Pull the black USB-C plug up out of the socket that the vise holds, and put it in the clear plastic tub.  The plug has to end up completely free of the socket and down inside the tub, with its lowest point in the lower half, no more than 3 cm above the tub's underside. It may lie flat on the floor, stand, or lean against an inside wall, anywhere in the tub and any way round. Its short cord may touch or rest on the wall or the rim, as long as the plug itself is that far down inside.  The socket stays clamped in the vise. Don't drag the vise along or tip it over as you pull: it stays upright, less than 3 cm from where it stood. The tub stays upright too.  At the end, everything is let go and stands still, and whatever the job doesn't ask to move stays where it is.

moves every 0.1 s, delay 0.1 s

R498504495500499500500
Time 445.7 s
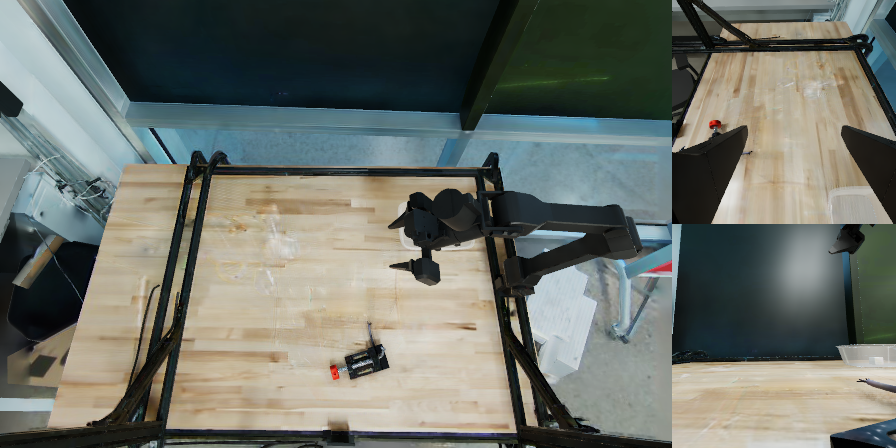C564 R524686328425566502504501600087

R494516480500496500500
R490530460501492501500
R491542443501488502500
R499550431501486503500
R510554428500486503500
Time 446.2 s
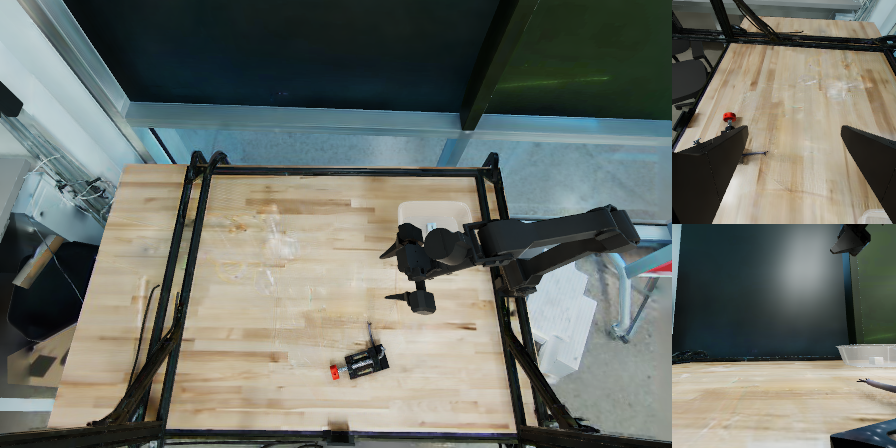C564 R521699311424565493491500600086

R521553431500486503500
R526546443500488502500
R525535457499490502500
R518522475499494501500
R508509491
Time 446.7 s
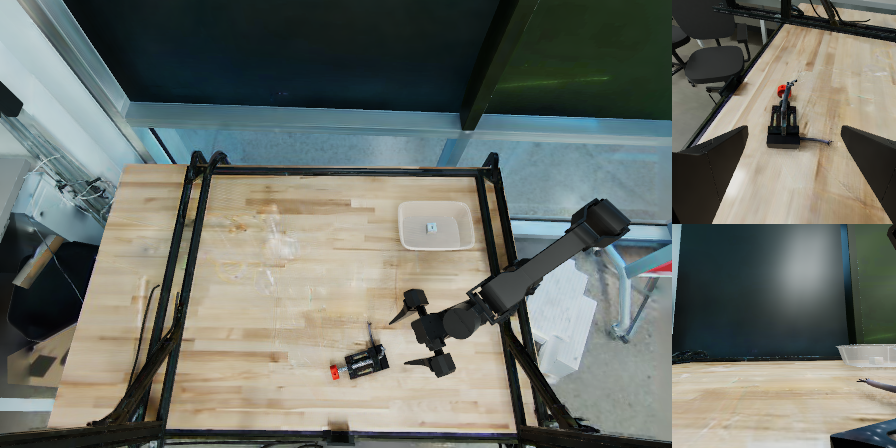C564 R531722281425561476469499595086

hold
hold
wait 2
R495504499500500501468
R491508498500500501468
R492508498500500500482
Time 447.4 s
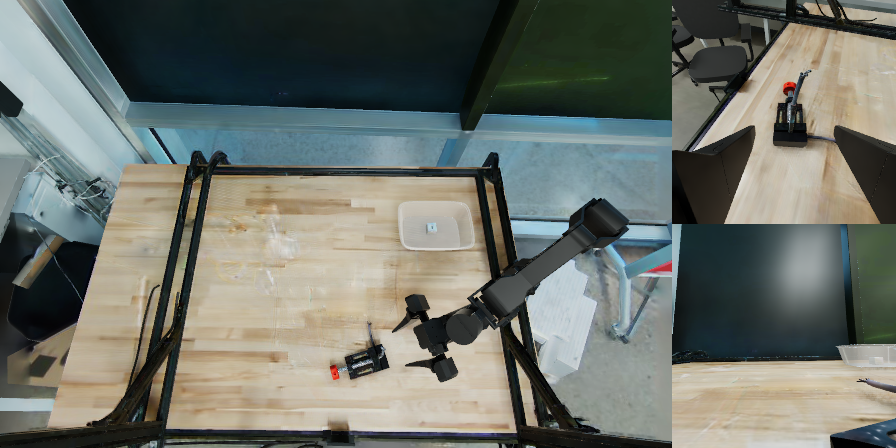C564 R530723281424561476469499595062

R493508498500500499495
R492508497500500500494
R492508497
R495506498
R496506499500499499491
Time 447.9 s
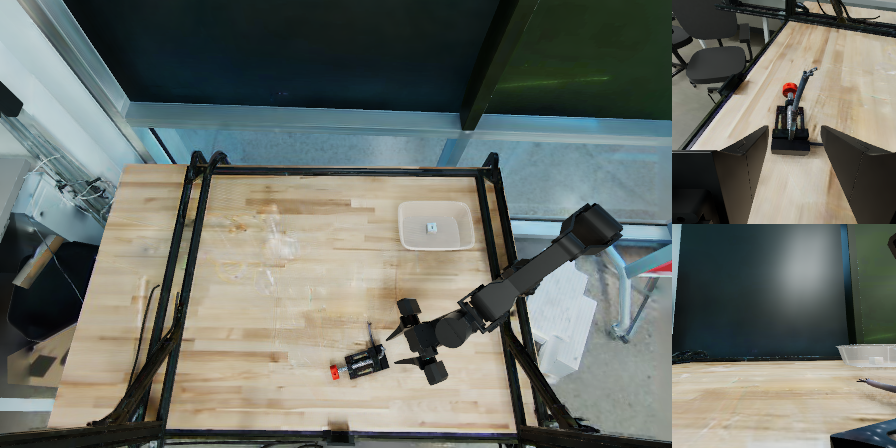C564 R526727279424560476469499595046

R495506498500499499493
R494506498
R496506497
R496504500
R496504499500500500493
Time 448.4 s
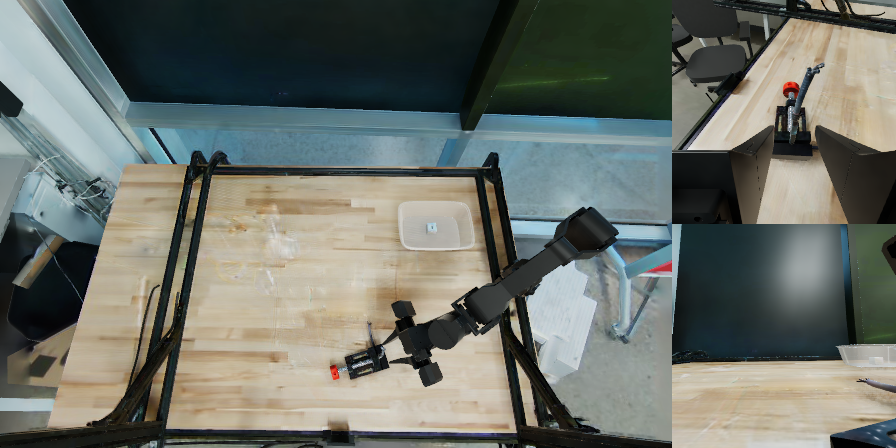C564 R524729279424561476469499595038

R496504499501500500492
R497504498
R497503498
R497503499
R497503499
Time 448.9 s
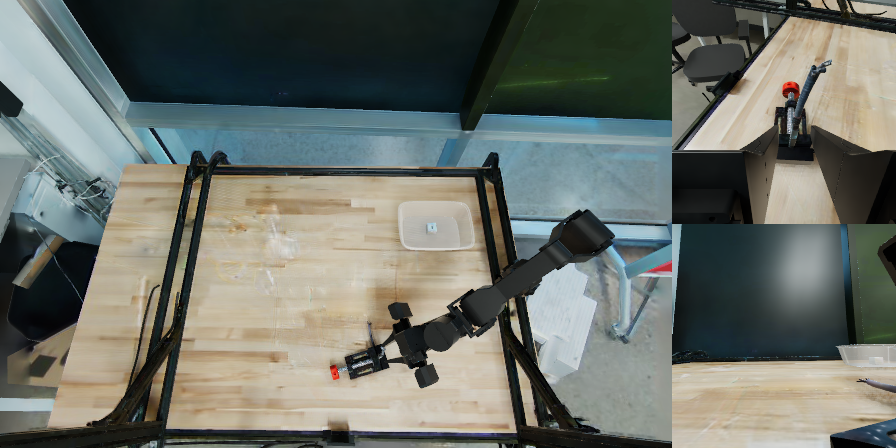C564 R522731278424561476469499595030

R496503499
R497503499
R497503499
R497503499
R497503499
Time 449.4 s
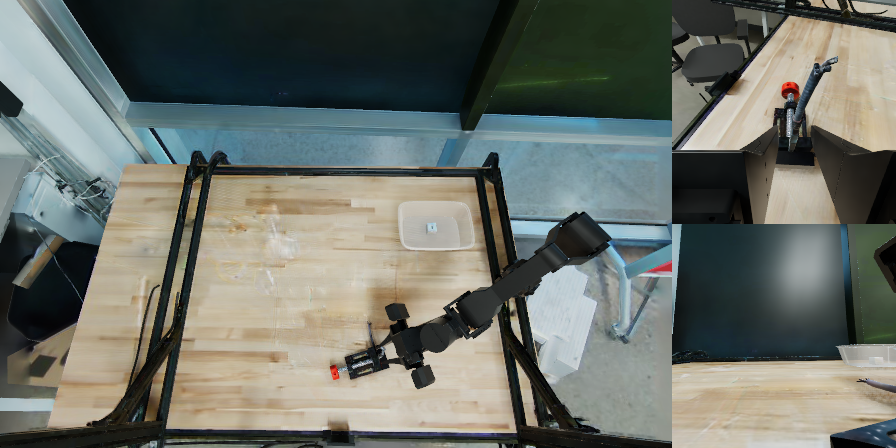C564 R521732278424561476469499595030

R497503498
R498502499
R499501500500500500471
R500501500500500500471
R500500500500500500485
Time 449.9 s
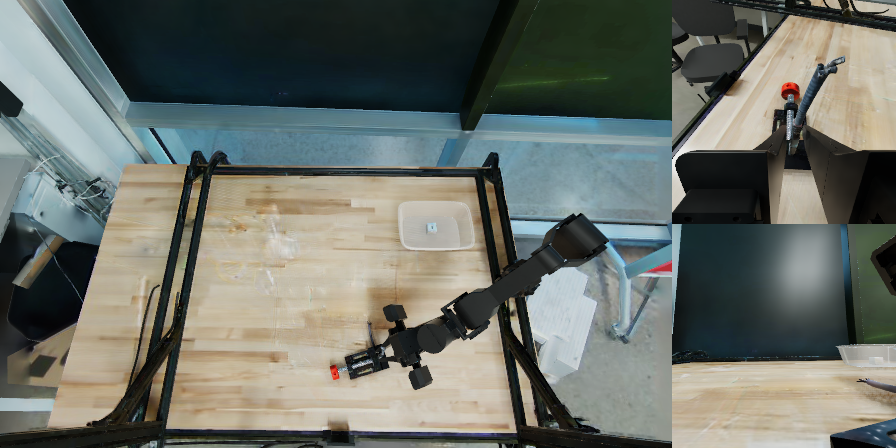C564 R520733278424561476469499595010

hold
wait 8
R500494500
R500488500
R500491499
R499489499
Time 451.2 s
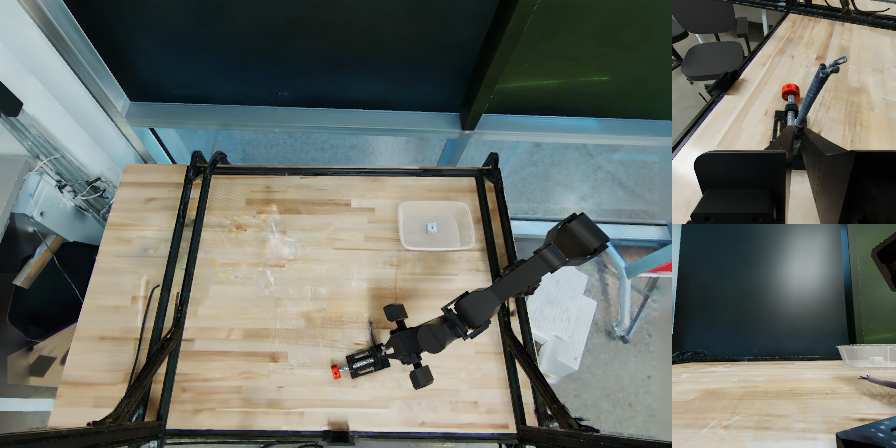C564 R520732278425562477469498595004

R499485499
R499487499
R499494500
hold
hold
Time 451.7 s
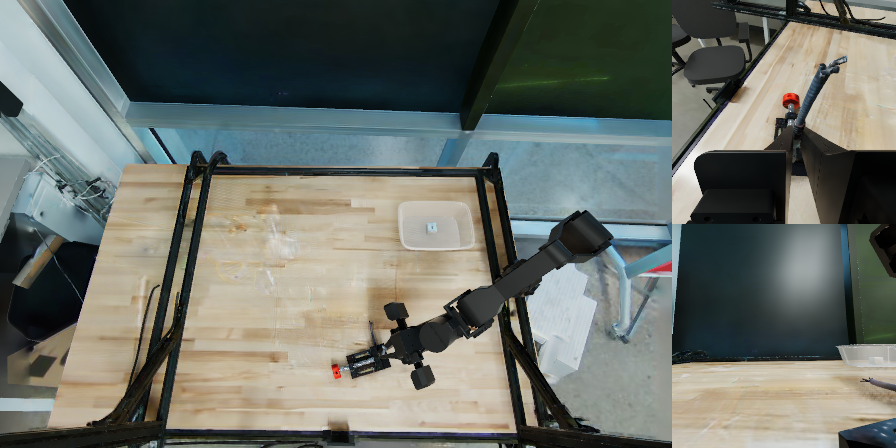C564 R520727277424561476469499595004

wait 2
R499501505500501499496
R496504517500505496496
R492507536500512492496
R490509556501518489496
R493510571500523486496
R500510582499526483496
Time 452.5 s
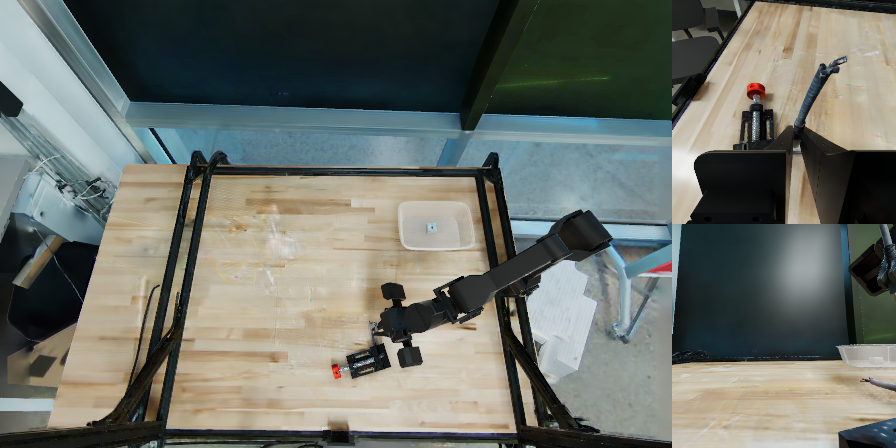C564 R517730295429570491487500599004

R510509588497530481496
R522508590496532481496
R534507586494533481496
R543503579493534481496
R549499568491533482496
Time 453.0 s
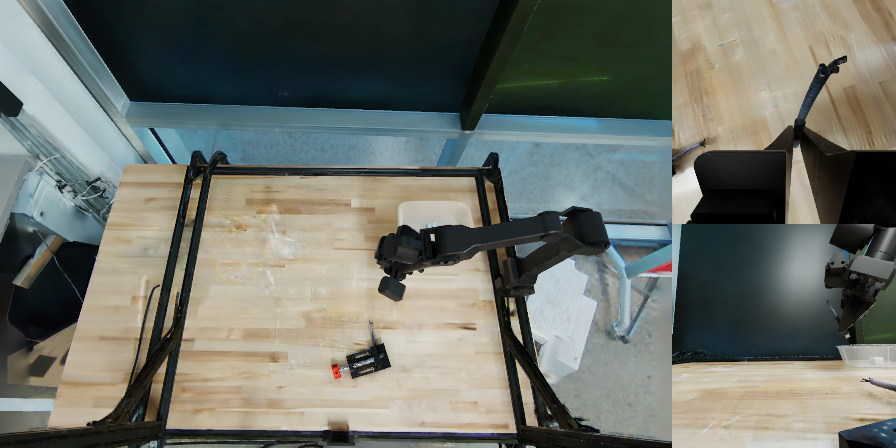C564 R530734341462591517546503589004

R551497555491530485496
R548495544492527487496
R542495531493523490496
R533495520494518492496
R520497510496511495496
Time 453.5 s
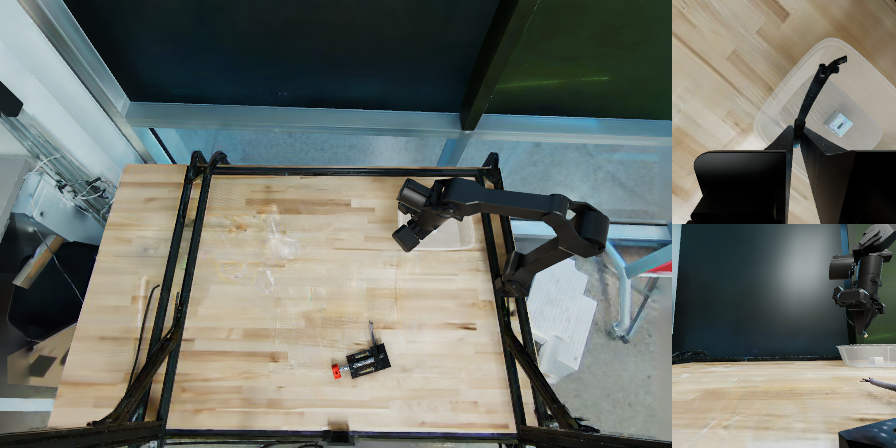C564 R552732360489598515579499562004

R507498504499504498496
hold
hold
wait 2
R499505501
R498520502
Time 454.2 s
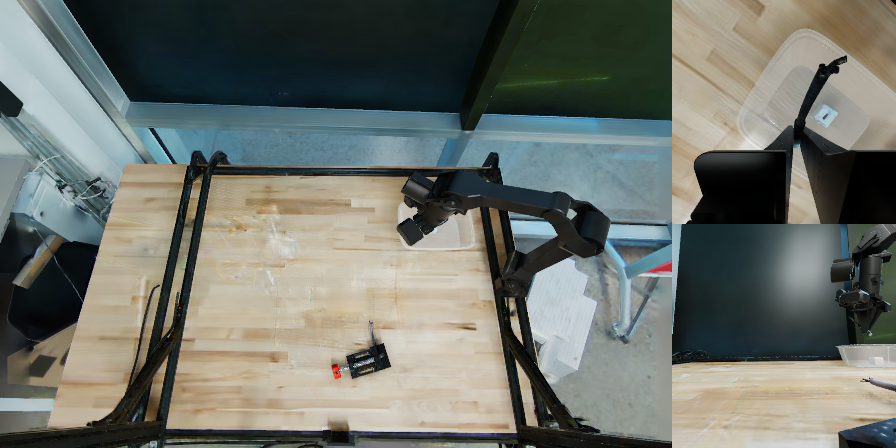C564 R555732361492599514582499557004

R497537502
R499545501
R501542500
R502528500
R502512500
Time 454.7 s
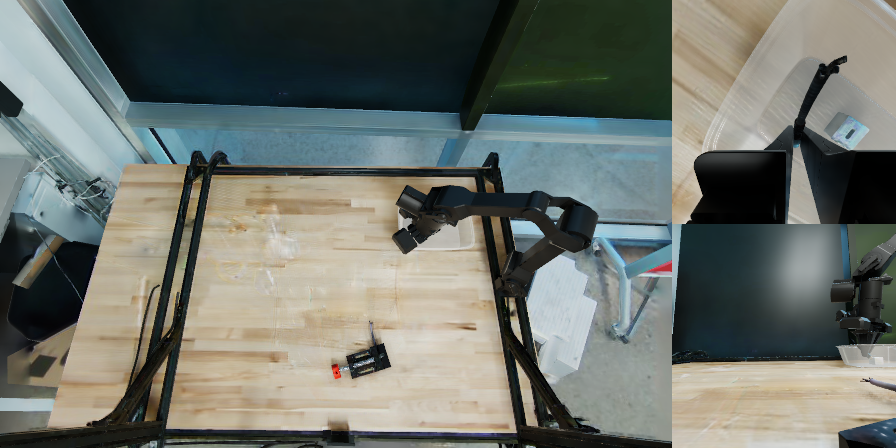C564 R554749362492599514582499557004

R501503499
hold
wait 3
R501501500499500500518
R500500500500500500519
R500500500500500500516
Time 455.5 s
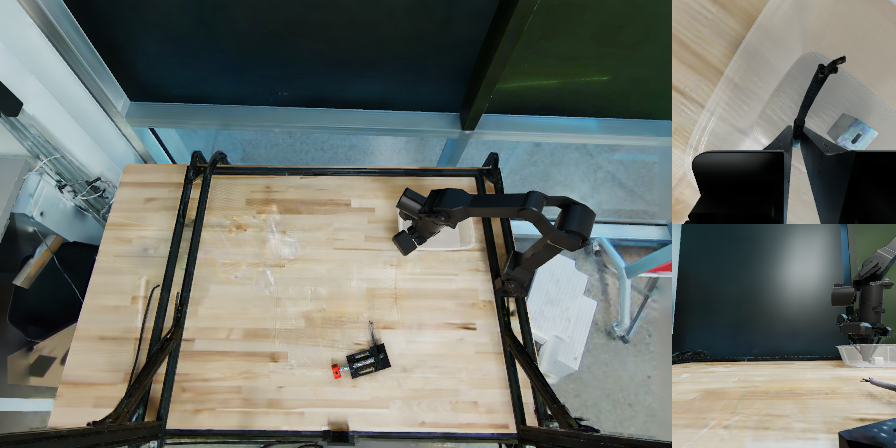C564 R555751362492599513583499556025

hold
hold
hold
hold
hold
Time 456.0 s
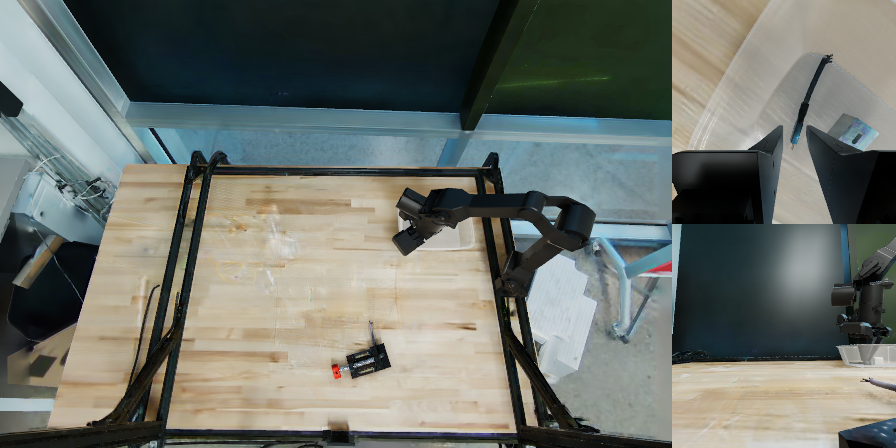C564 R554751362492599513582499557021

R500494500
R500488500
R499484500
R499484500
R500484501
R500489500
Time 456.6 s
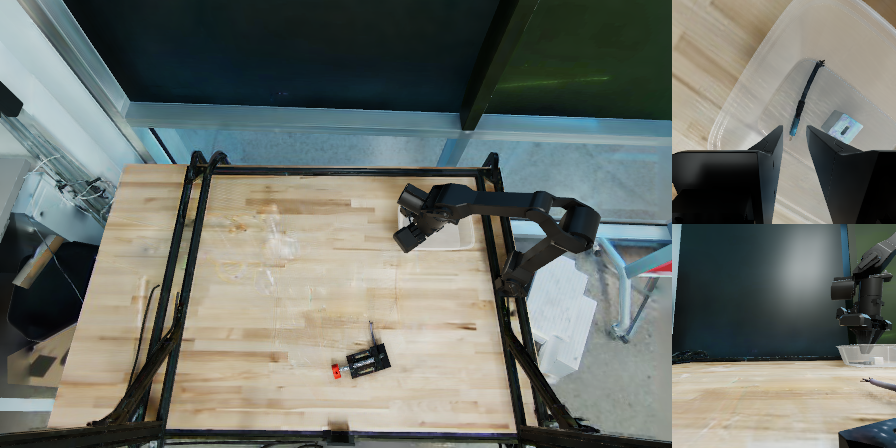C564 R554745362492599513582499557021

R500490500
R500488500
R499484500
R499484500
R500484501
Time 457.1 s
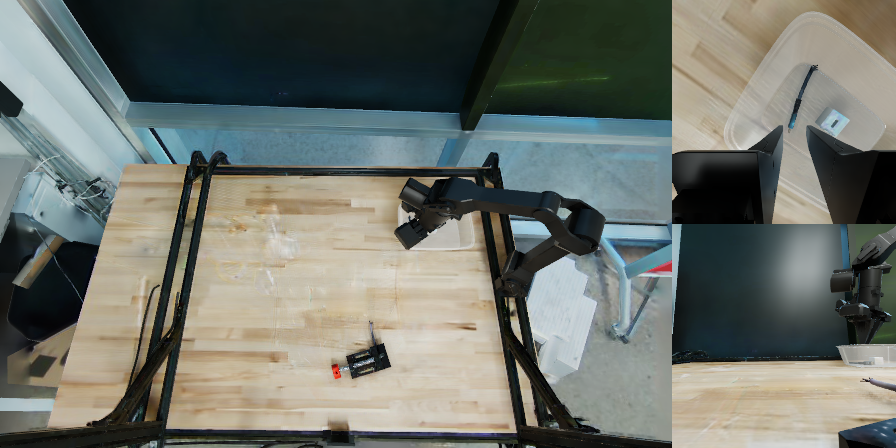C564 R554739362492599513582499557021

R500489500
R500496500
hold
hold
hold
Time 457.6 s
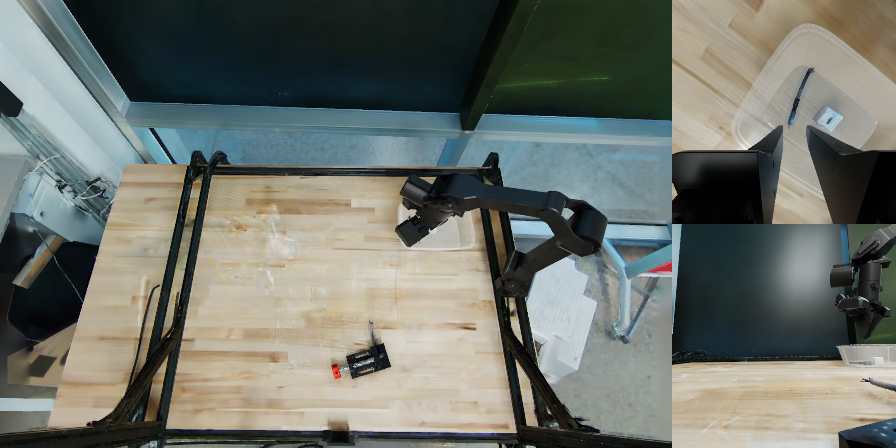C564 R554735362492599513582499557021

hold
hold
hold
hold
hold
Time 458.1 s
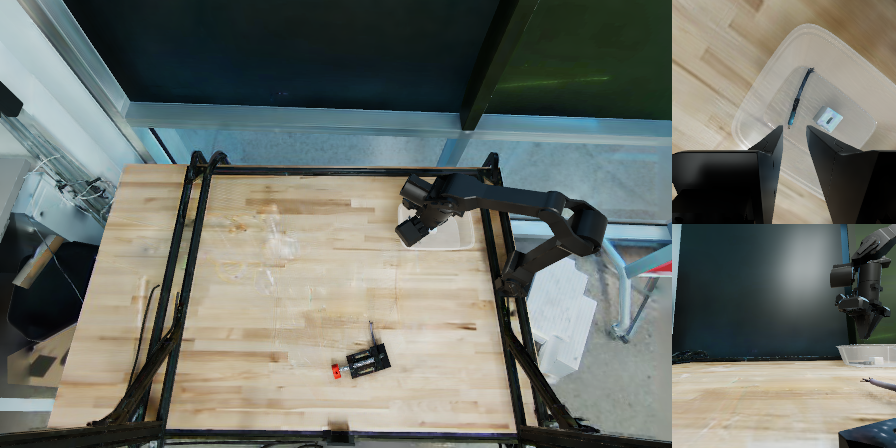C564 R554735362492599513582499557021

hold
hold
hold
hold
hold
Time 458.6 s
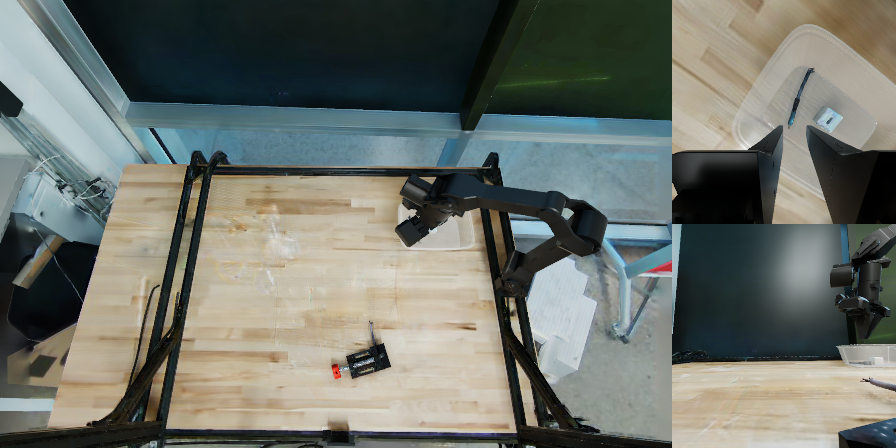C564 R554735362492599513582499557021

done
